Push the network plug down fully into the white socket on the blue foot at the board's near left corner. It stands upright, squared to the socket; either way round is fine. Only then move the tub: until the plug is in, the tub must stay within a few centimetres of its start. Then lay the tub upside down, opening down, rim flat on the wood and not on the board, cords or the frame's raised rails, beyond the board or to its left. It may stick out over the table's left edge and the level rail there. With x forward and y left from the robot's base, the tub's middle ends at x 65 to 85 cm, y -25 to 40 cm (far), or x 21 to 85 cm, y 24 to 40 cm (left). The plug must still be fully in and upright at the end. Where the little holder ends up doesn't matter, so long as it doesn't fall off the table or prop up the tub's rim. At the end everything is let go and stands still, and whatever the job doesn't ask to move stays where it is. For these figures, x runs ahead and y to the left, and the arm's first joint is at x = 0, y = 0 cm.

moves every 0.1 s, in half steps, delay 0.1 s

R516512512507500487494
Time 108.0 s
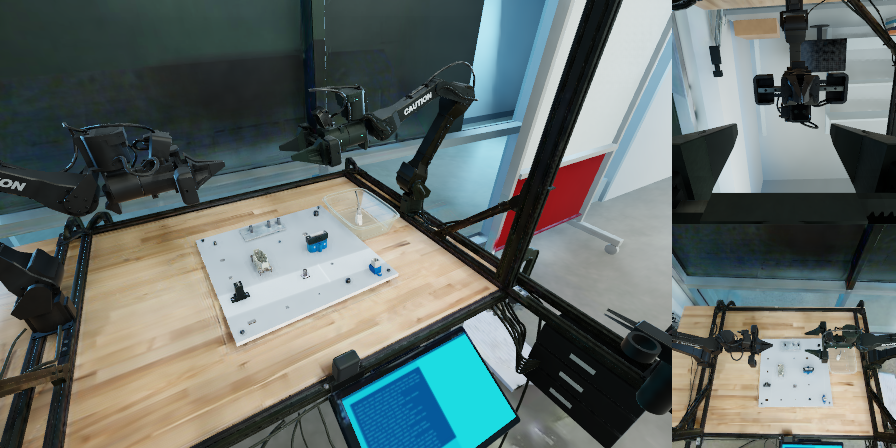C532 R472566435411512456544495410080

R532524524512502473494
R542532531516504465489
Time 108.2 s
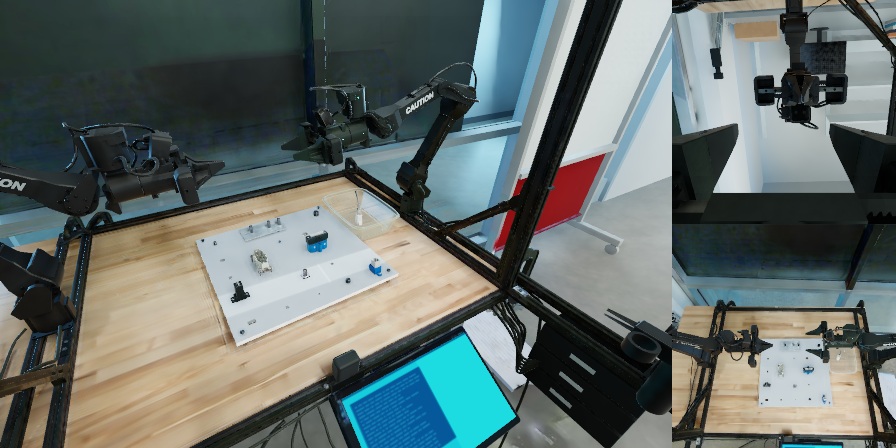C532 R475568437412522457543495410076

R543534530516504465492
R543528530516502465489
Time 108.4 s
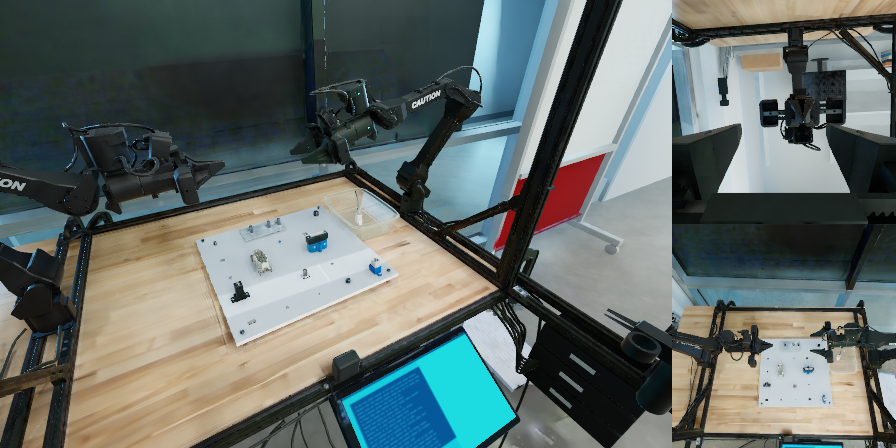C532 R479571440415534459542494409069

R542530531516502465493
R544530532516502465490
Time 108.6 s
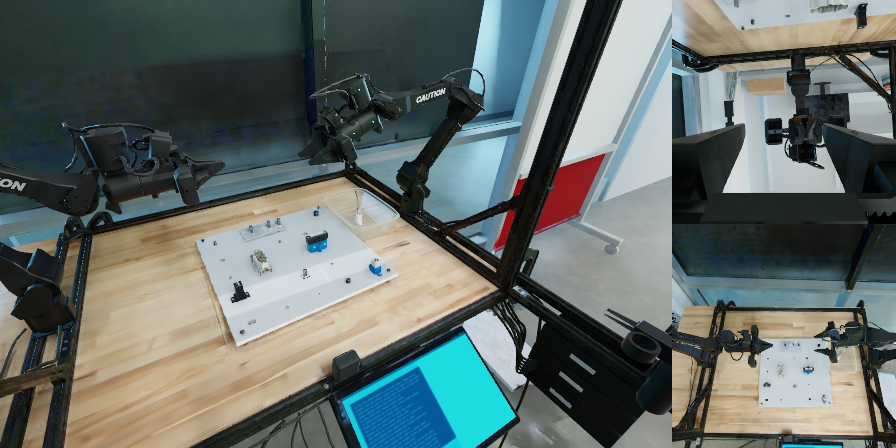C532 R483573442419543461540494409065

R543534530516502465493
R542532531516502465490
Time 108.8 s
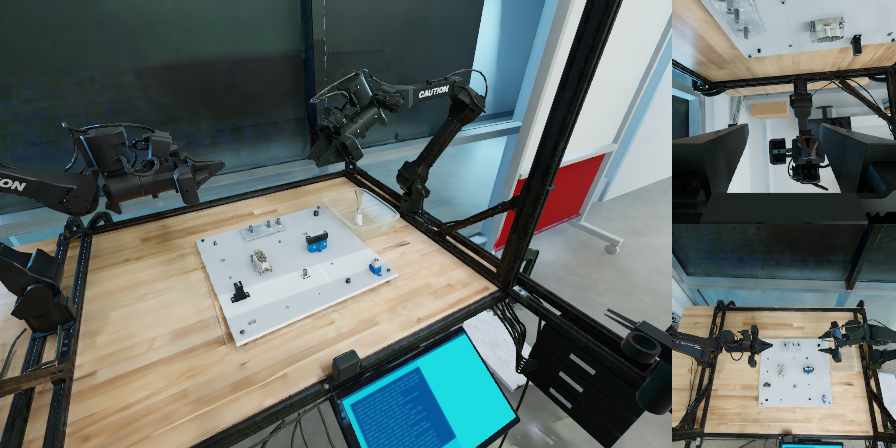C532 R489576446426558465539494408058

R542534531516502465493
R541534530517504467490
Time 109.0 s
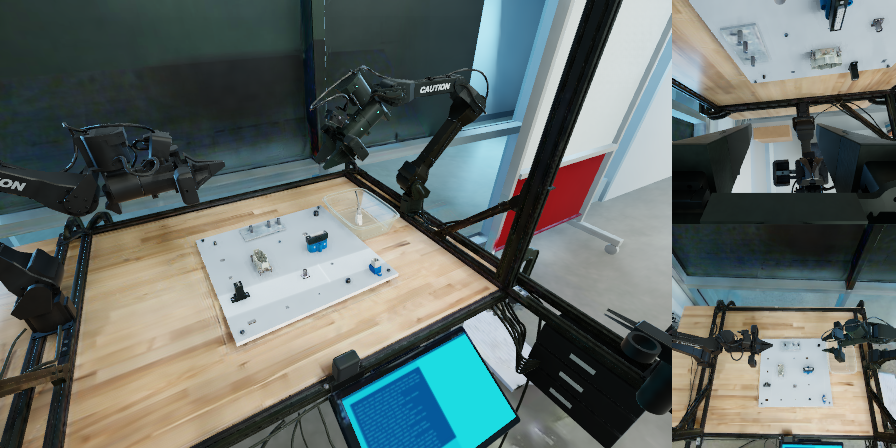C532 R492578448431565468538494408054

R542536528516502465493
R541536527516502465492
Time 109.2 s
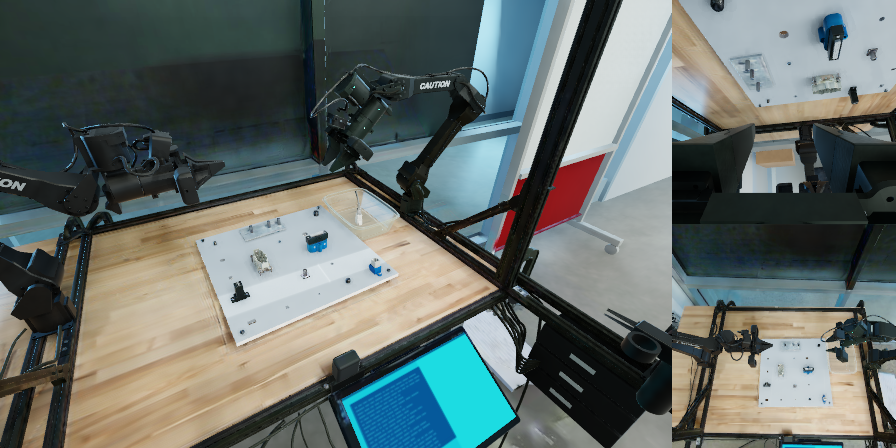C532 R496581451439575472536495407048

R541536530516502465495
R541536527516502465493
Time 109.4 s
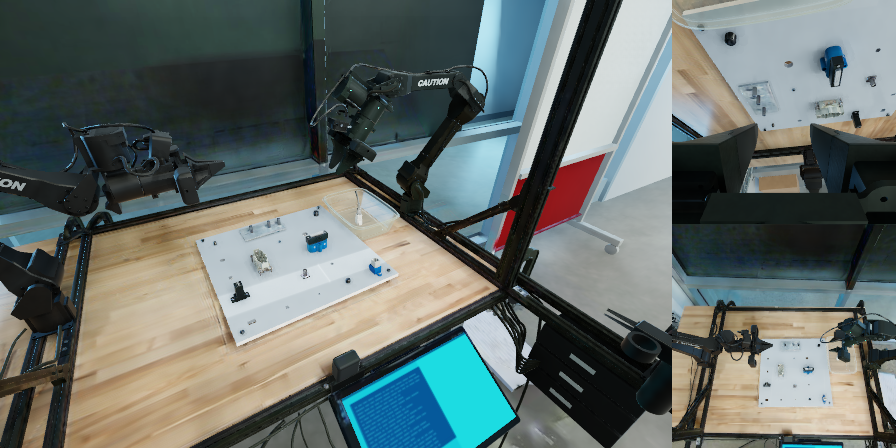C532 R500585453449583477535495407044

R539536528516504465495
R539536526516502465494
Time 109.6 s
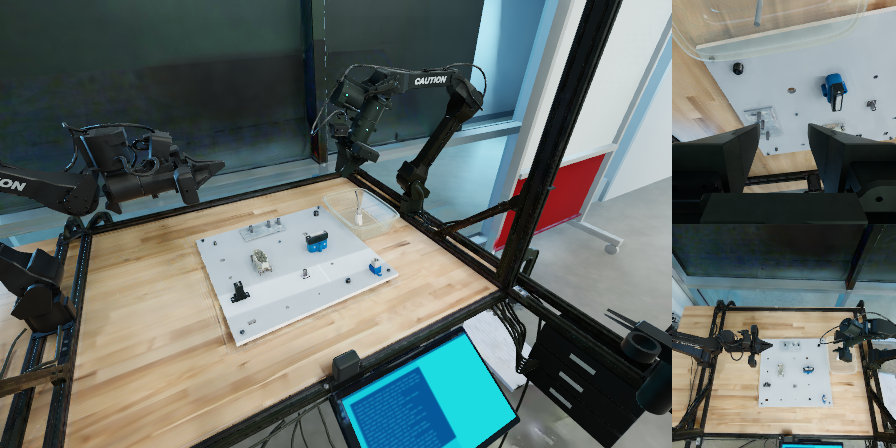C532 R504588456459589481534496406040

R538538527516502465500
R532536524515502470494
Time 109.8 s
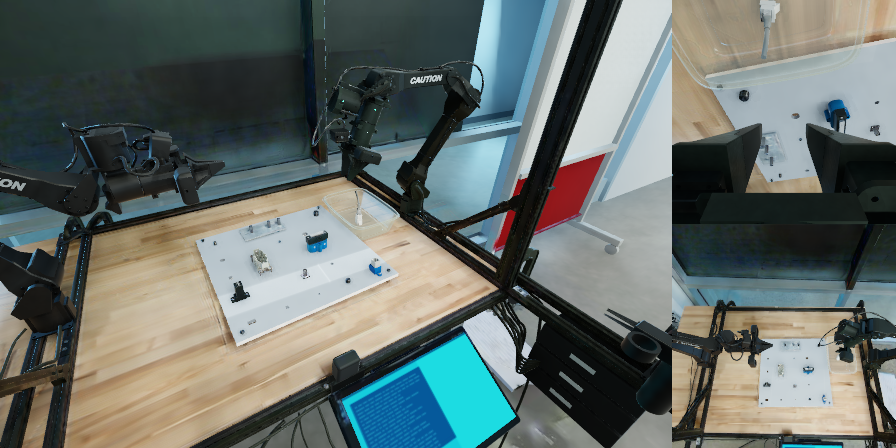C532 R509592459473595488533497405036

R528532520513502474500
R523526516511502480500
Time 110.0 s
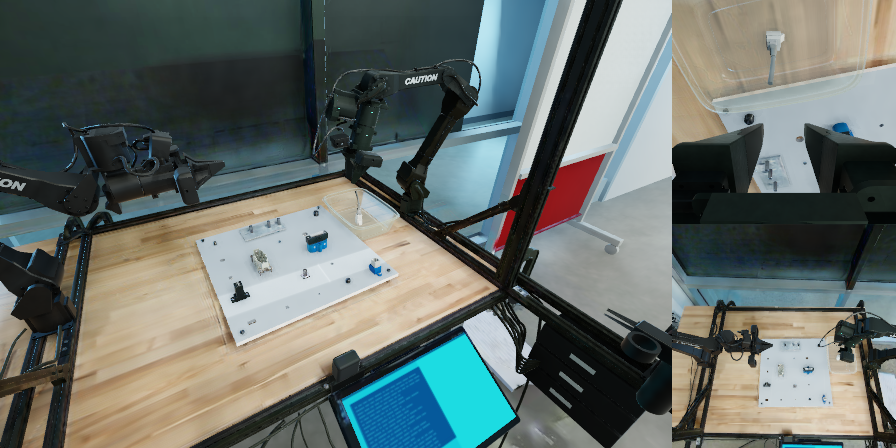C532 R512595461482598492532498405033

R513514509505500488500
R510514507504500490500
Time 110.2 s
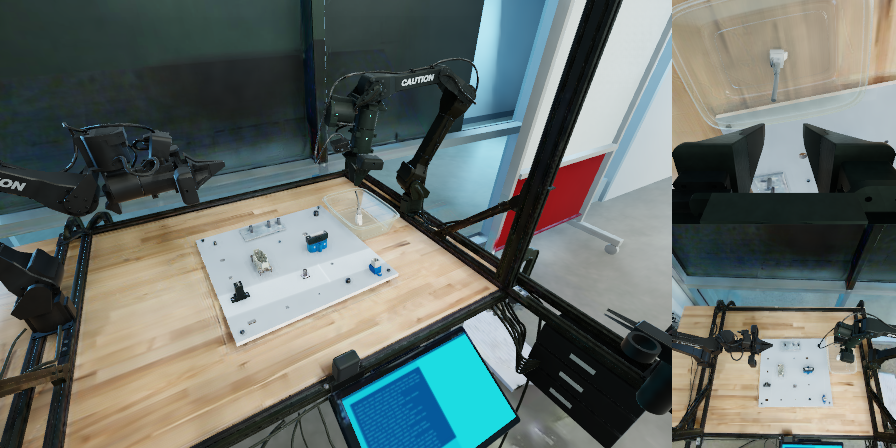C532 R513597462486599494531499405032

R509514508505500488500
R512514508505500488500
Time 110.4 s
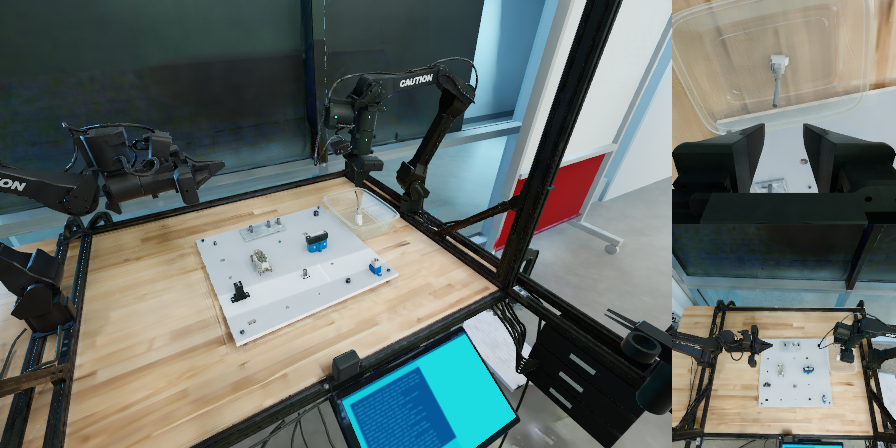C532 R515598463490599496531499405032

R510512507505502491500
R507510507504500493500
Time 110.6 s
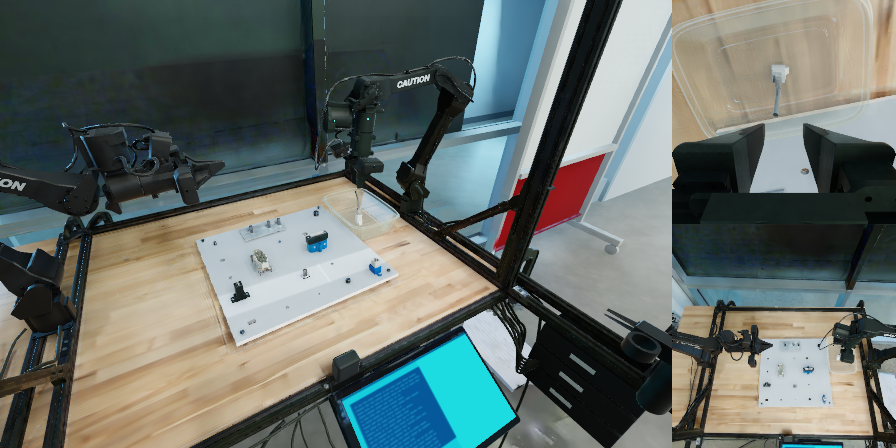C532 R515599463493600497531499405032

R507510507504500493500
R507510507504500493500
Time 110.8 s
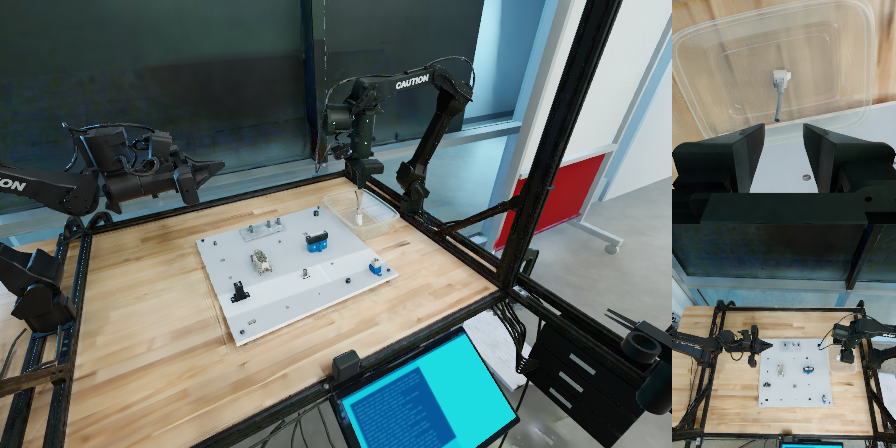C532 R516600464496600498531500405032

R507510507504500493500
R504506504
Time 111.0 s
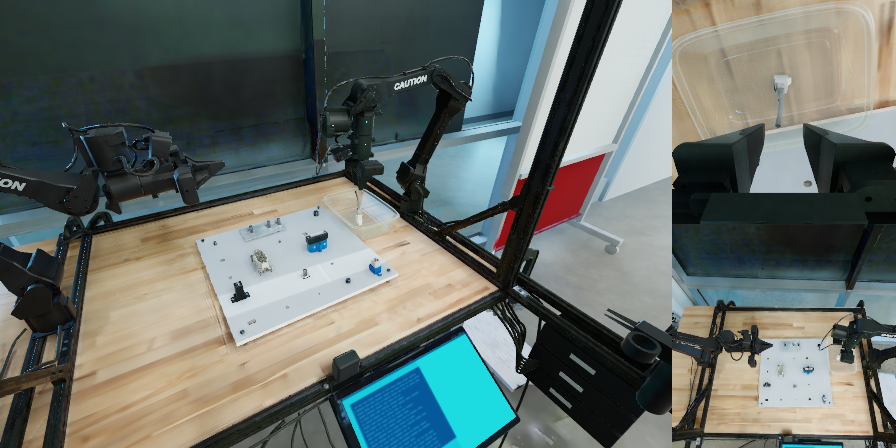C532 R517601464497600499531500405032

R503502503
hold
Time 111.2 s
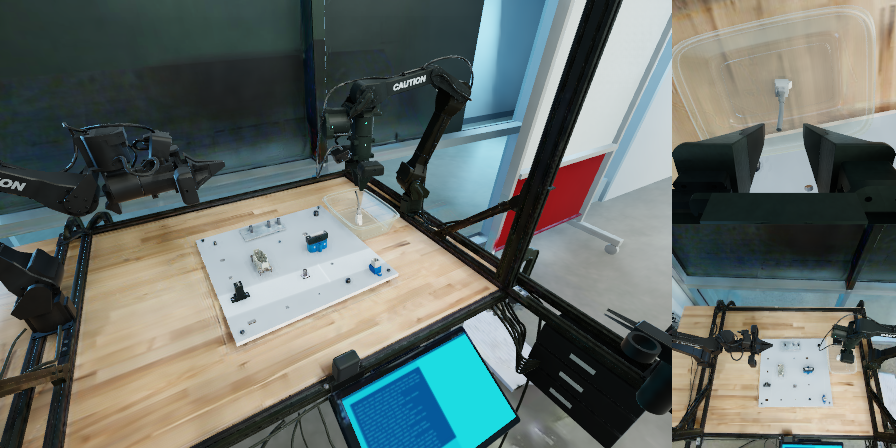C532 R517601464499600500531500405032

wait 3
R501532501501500499495
R501554501501500499495
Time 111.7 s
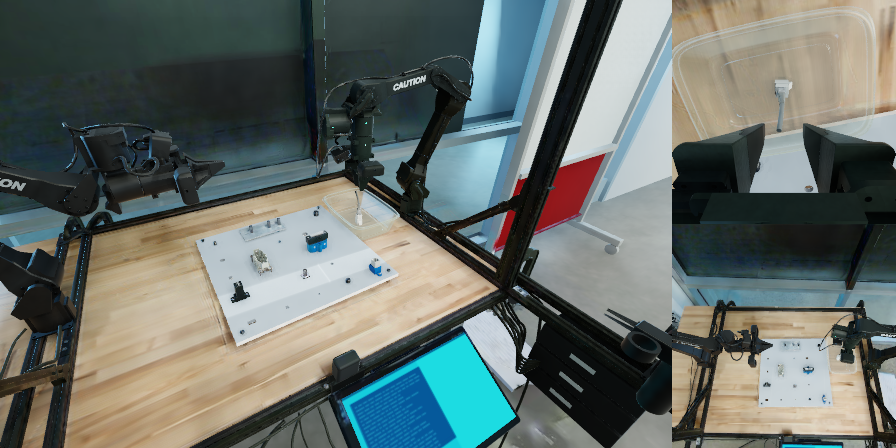C532 R517603465499600500531500405031

R503556503
R499544501500500500495
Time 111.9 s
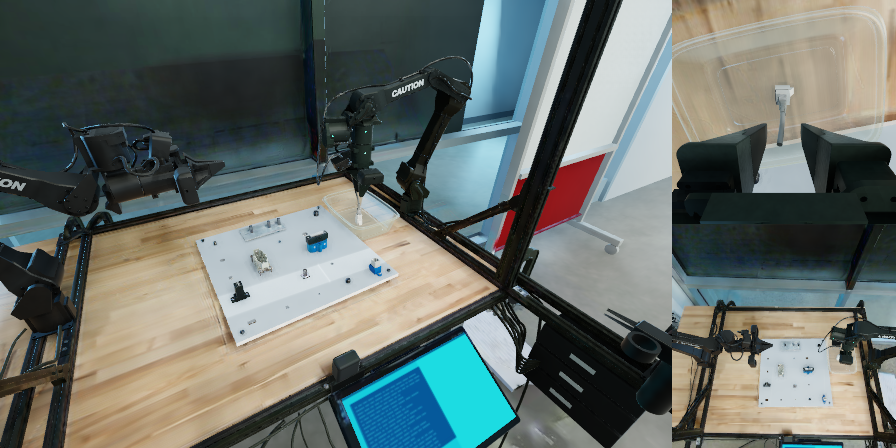C532 R517608465499600500531501405029

R500536500500500500495
R500532500
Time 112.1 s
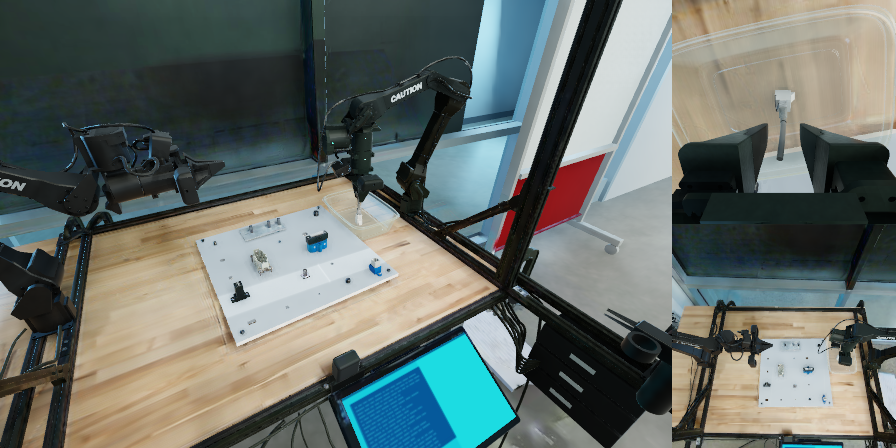C532 R518612465499600500531501405026

R500526500
R500522500
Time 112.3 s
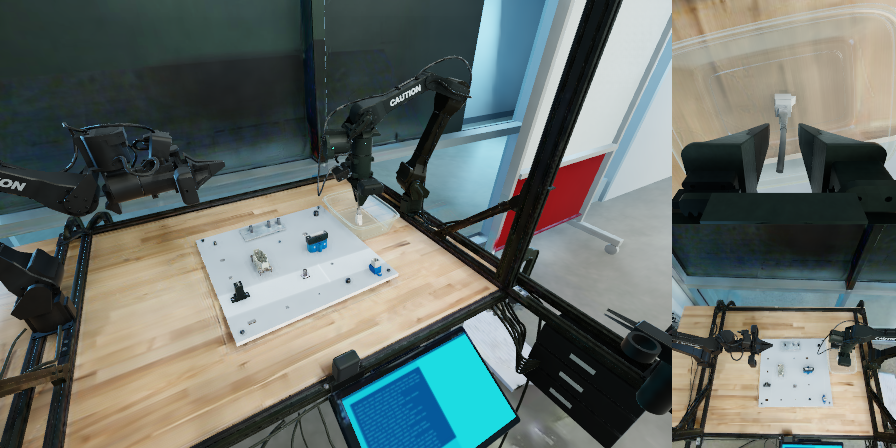C532 R518615465499600500531501405024

R499516499
R500512500
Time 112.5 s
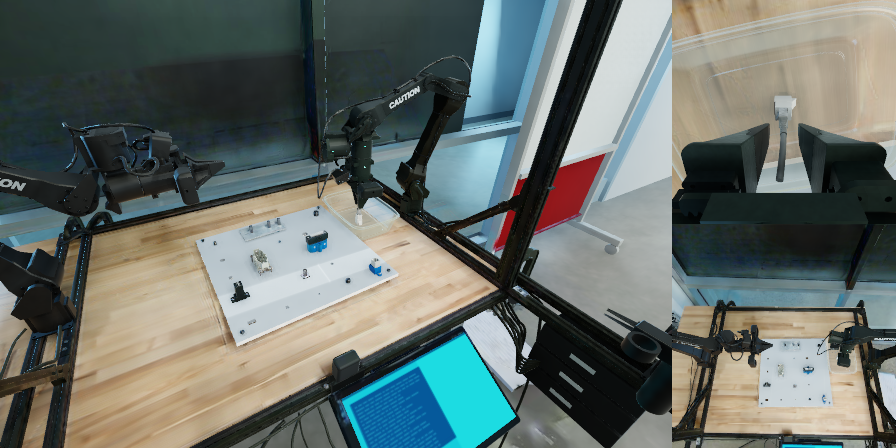C532 R518617465499600500531501405024

R501512501
R500512500
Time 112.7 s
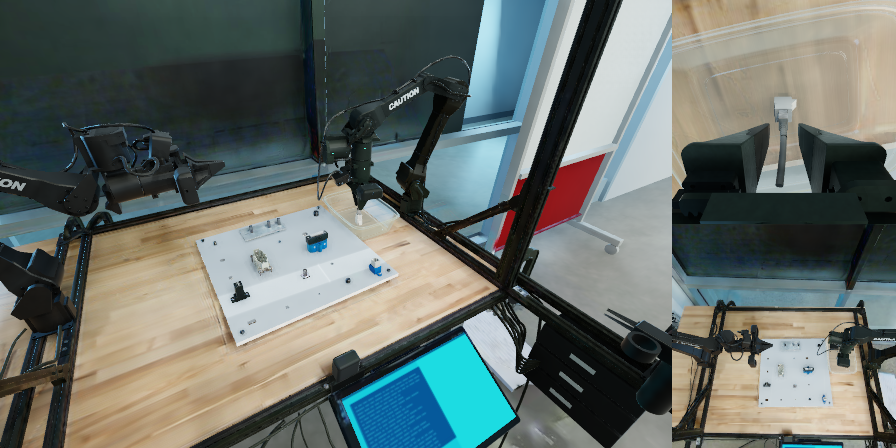C532 R518618465499600500531501405024

R500514500
R500512500
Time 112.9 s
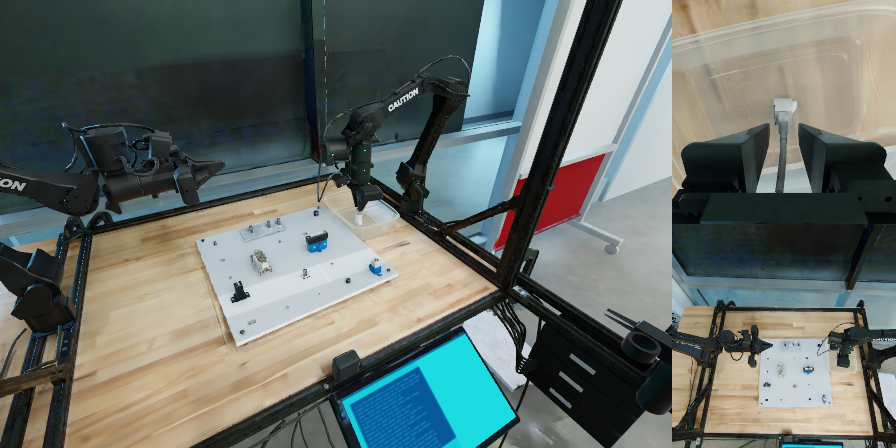C532 R517619465499600500531501405024

R501508501500502500476
R500502500500502500476
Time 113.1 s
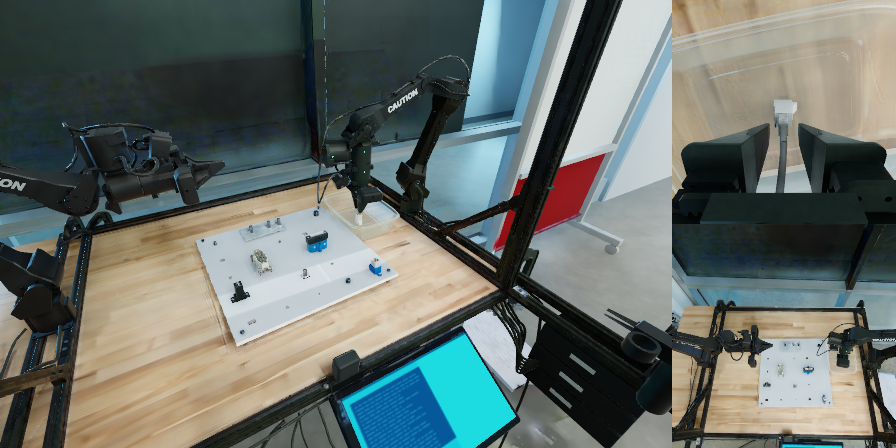C532 R517620465499600500531501405019

R501502501501500499487
R500500500500500500493
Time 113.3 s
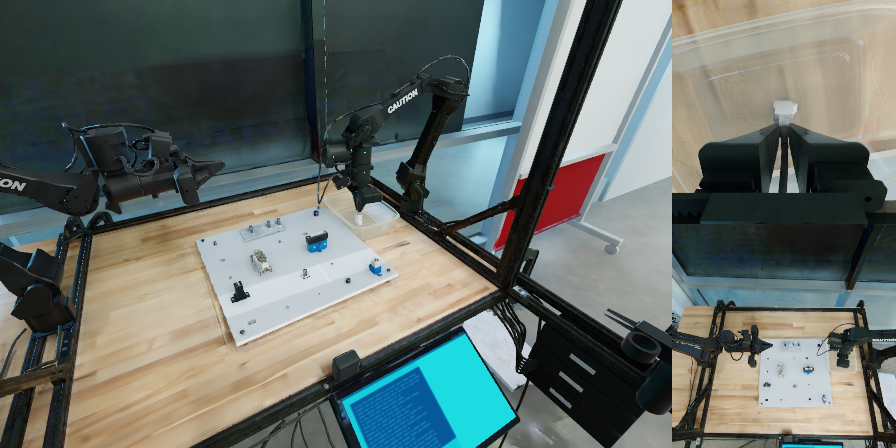C532 R518620465499600501531501405008

R500500500500500500493
R500500500500500500493
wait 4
R500486500
R500472500
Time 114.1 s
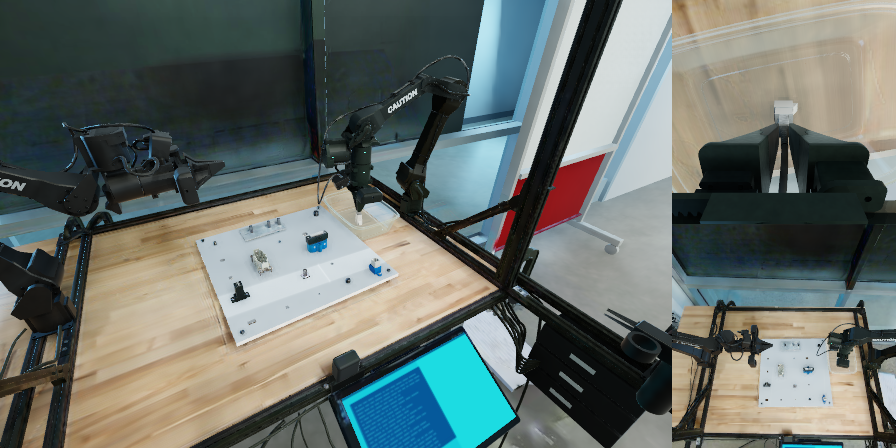C532 R517620465499600501531501405008

R502444486499498501493
R506424470496498502493
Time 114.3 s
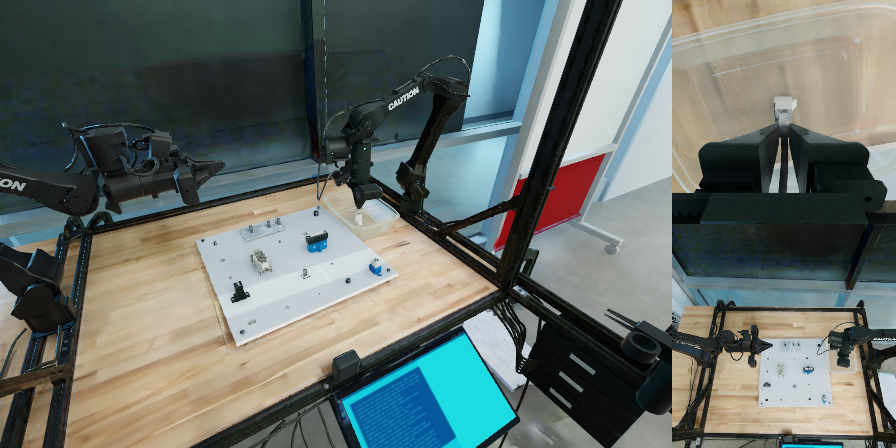C532 R517616464499600501531501405008

R507438449492496503493
R508462436489494503493
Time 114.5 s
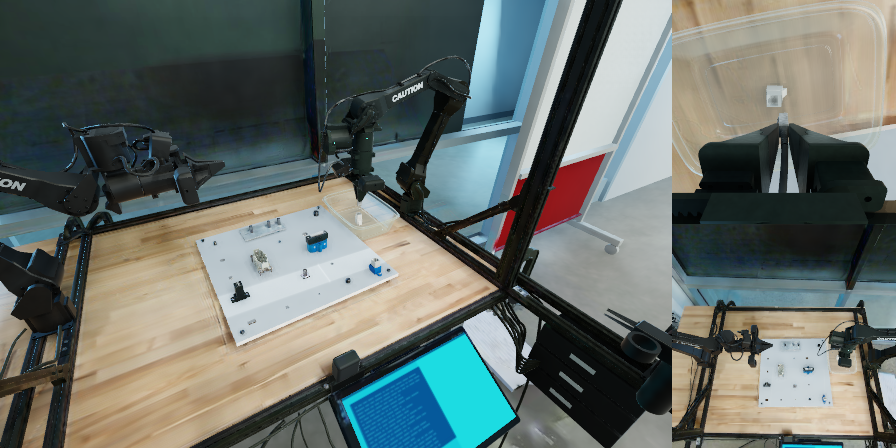C532 R518609461498600499532500405008

R507474428489492503493
R504484455493496502493
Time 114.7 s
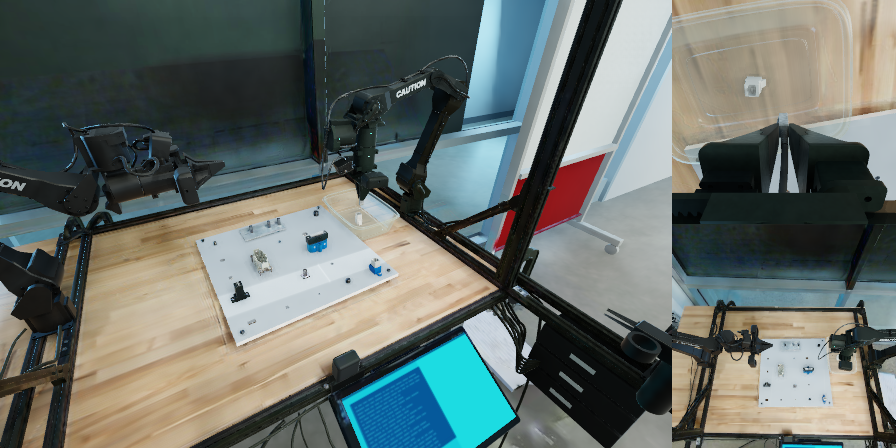C532 R518605454497600496535497406008

R506494456493496502493
R506498440489494503493
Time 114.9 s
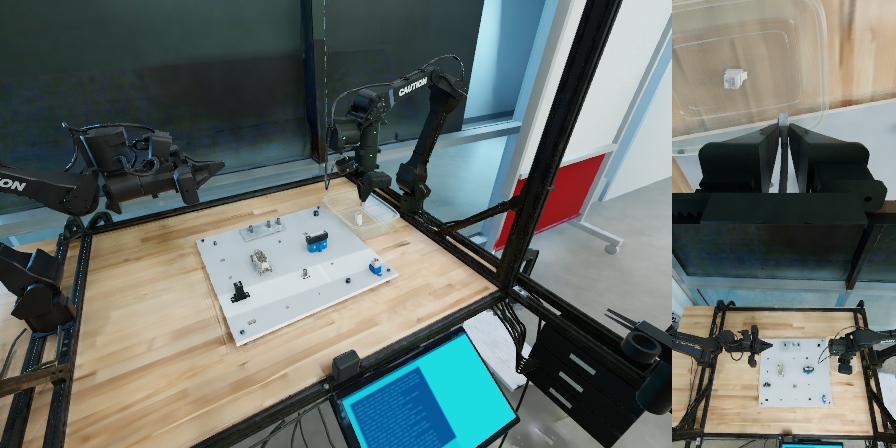C532 R519604450496600493536495407008

R509498423486490503493
R505498453490496502493
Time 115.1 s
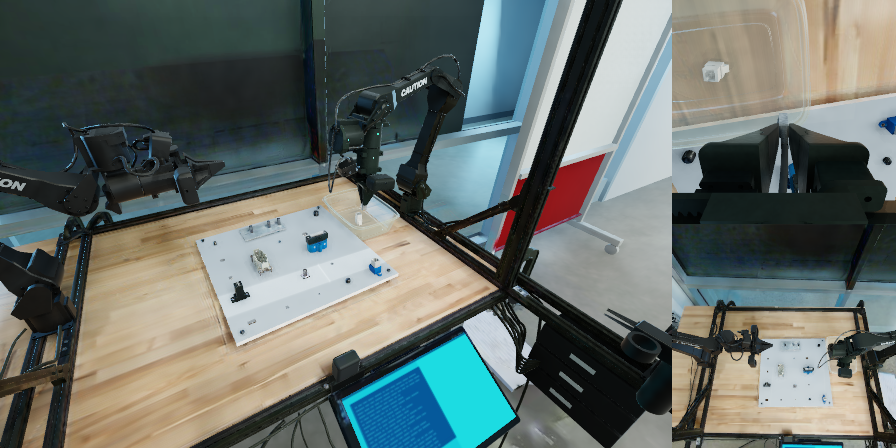C532 R519604443495599489539492408008

R505500453493494502493
R505500439490492502493
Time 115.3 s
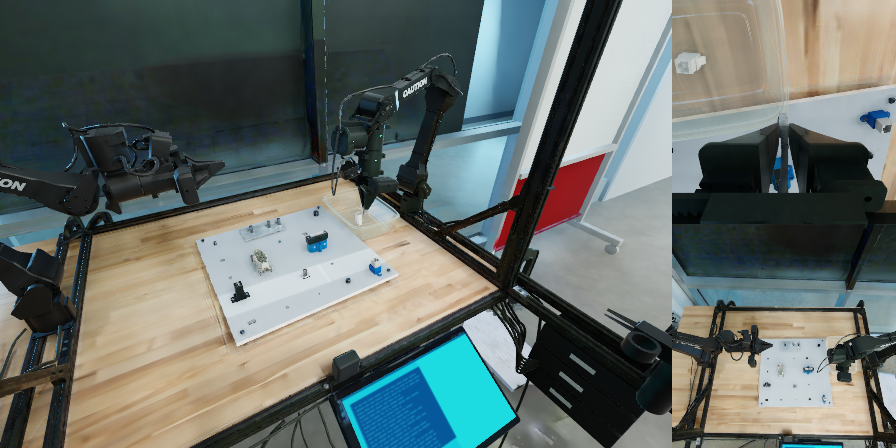C532 R520604438495599486541489409008

R507498425487492505493
R504498455492496503493
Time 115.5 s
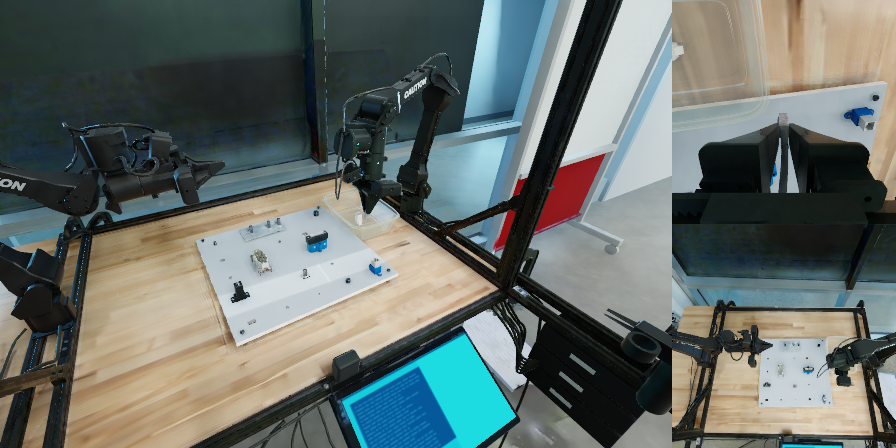C532 R520604432494598482544487411008

R505500453492494503493
R505498439489494503493
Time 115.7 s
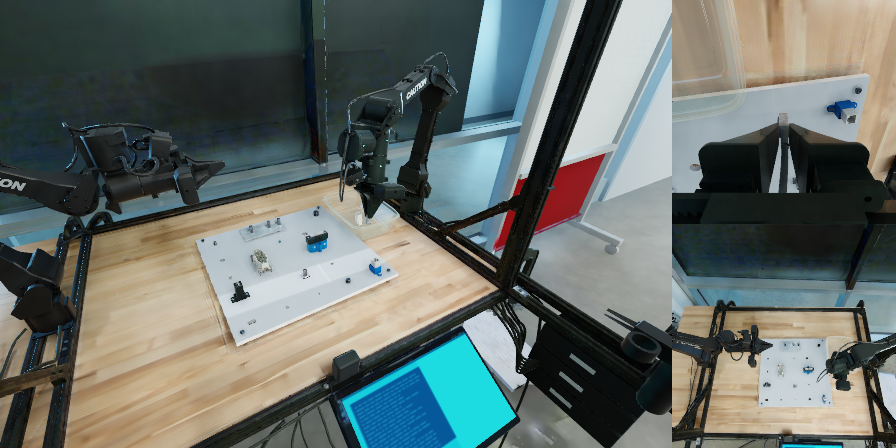C532 R521604426493598479546485412008

R506498423487492505493
R504498452492496500493
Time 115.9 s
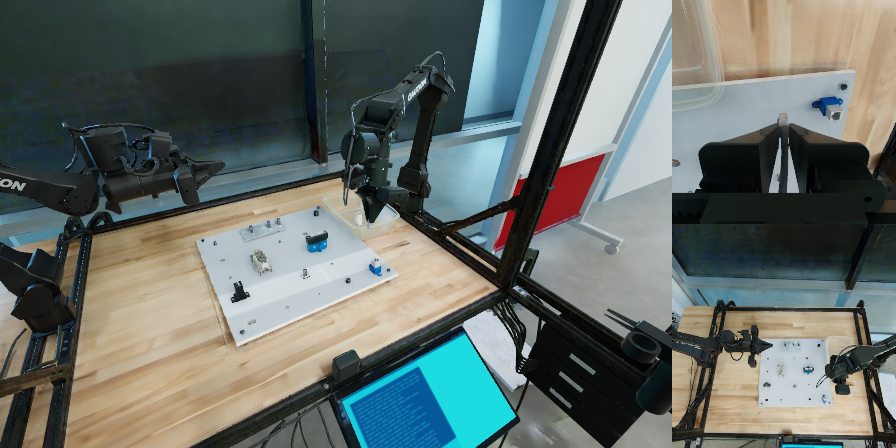C532 R521604420492597476548482414008

R504504457493494502493
R504510455493496502493
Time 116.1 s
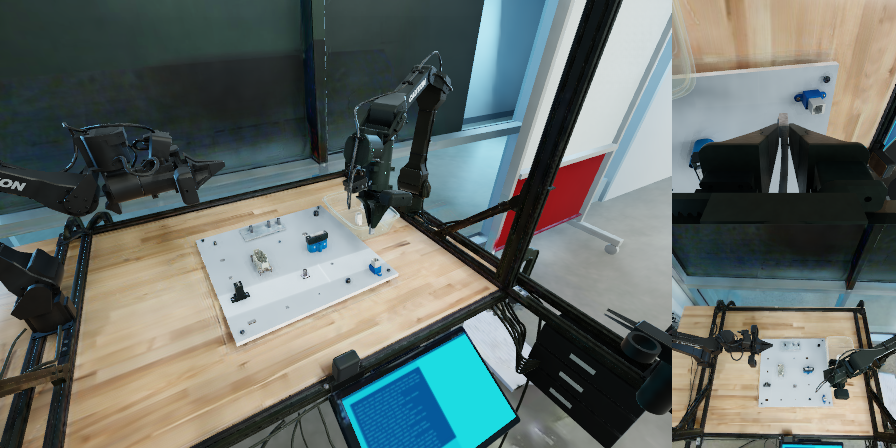C532 R521604415492596473550480416008

R507510452493496502493
R503508462493496502493
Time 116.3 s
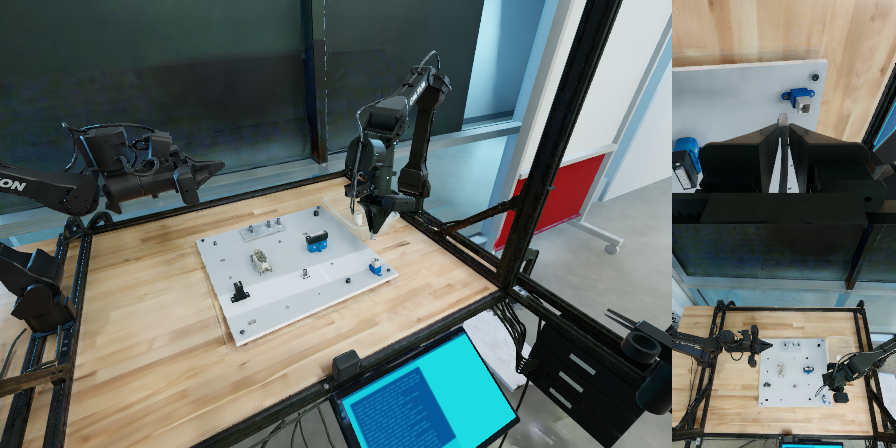C532 R522606409492595470551478417008

R502506472
R501508479
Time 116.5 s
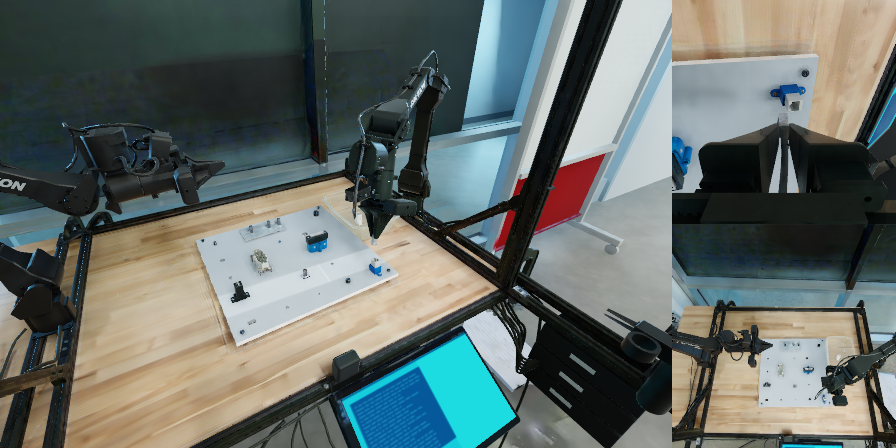C532 R522606407492595468552477418008

R502510483
R501512487
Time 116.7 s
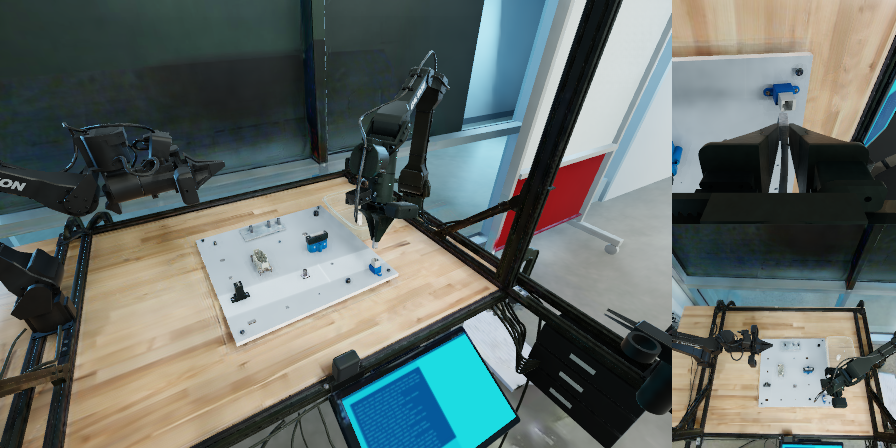C532 R523607405492594468553477418008

R501508487499500501493
R501508490
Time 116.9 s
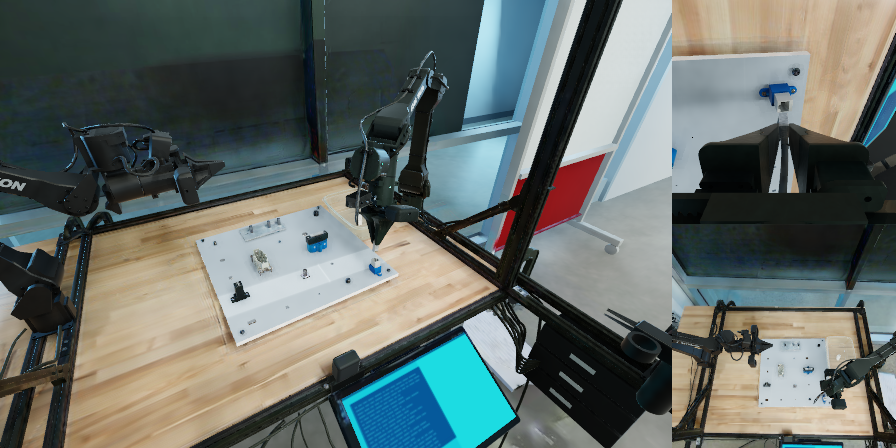C532 R523608403492594468553477419008

R503510491
R501510493
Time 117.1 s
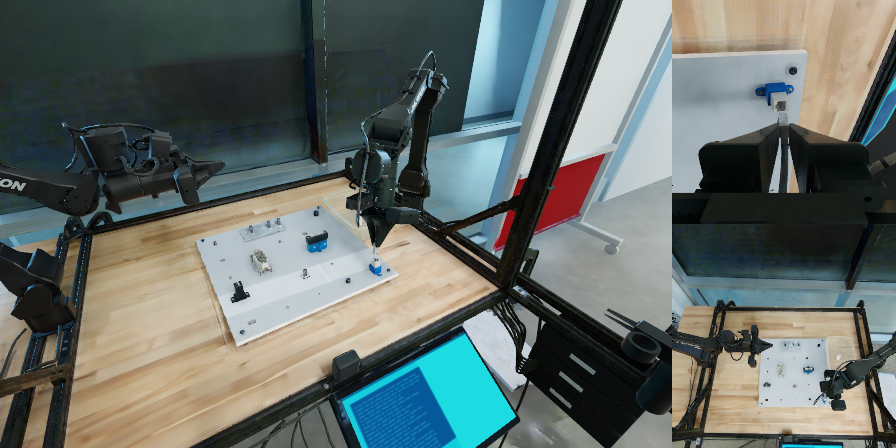C532 R523609402491594467553477419008

R501508493
R500504497
